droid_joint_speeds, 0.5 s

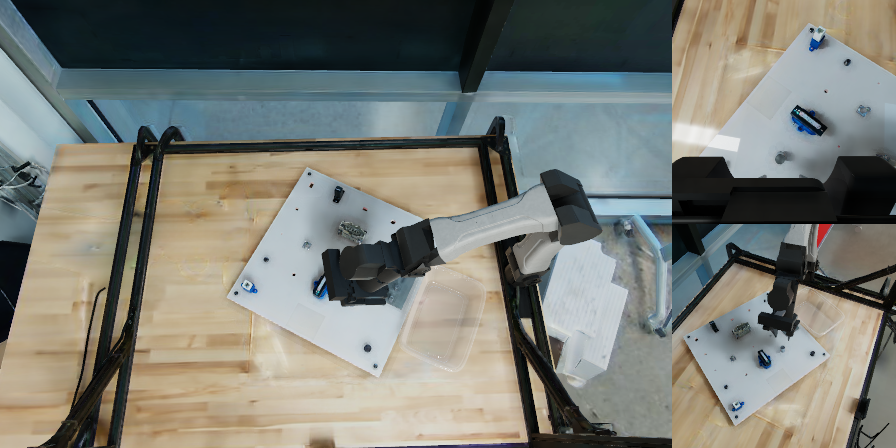R joints 8 96 72 -36 1 0, 372 53 95, 48 6 -87, 13 -99 0, 41. Camera 439 309 1046, -2 -40 -92, -100 3 0

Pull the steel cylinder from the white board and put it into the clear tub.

[0.00, 0.01, 0.01, -0.01, 0.00, 0.00, 0.43]
